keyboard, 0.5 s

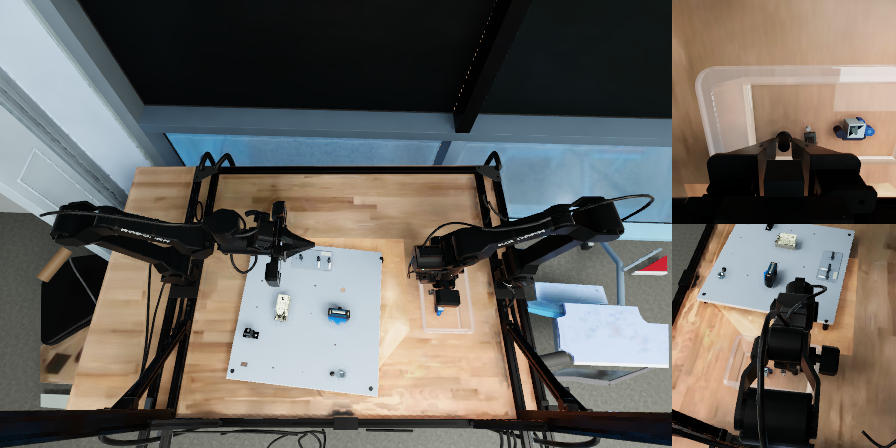R 275 1003 319, -5 100 1, -3 1 -100, 14. Camera 1036, -1 90 44, 100 1 0

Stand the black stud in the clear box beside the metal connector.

> f11 x14
